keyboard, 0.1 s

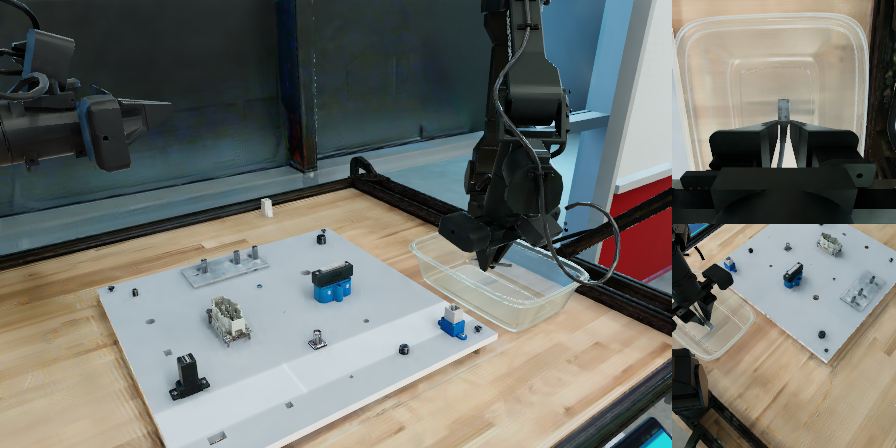R 222 351 669, -9 99 13, 84 0 54, 12. Camera 396, 0 40 92, 100 0 0

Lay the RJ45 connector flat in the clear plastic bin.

> f4 w1 i1 x12
